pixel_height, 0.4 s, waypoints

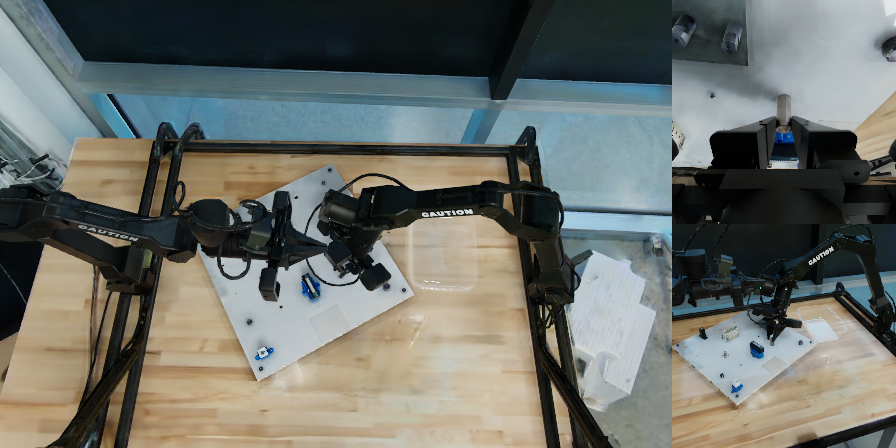R 7 975 323, -37 88 -31, 60 -2 -80, 16. Camera 1037, 0 91 41, 100 0 0

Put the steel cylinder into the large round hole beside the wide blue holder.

R340272053502501498484
